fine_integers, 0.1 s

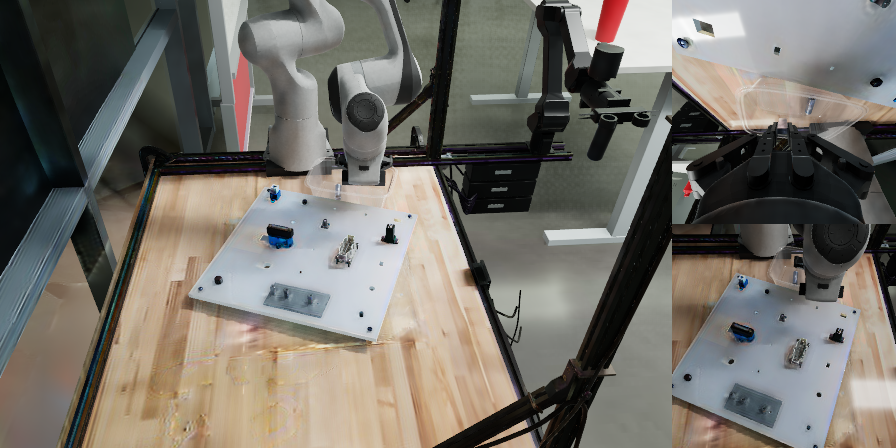R 187 153 94, -60 7 -80, -11 -99 -1, 16. Camera 1304 16 845, -78 5 -63, 7 100 0
18654,15315,9375,-29348,1613,9814,1552

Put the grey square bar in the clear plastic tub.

17815,15520,5540,-29550,1494,9666,0
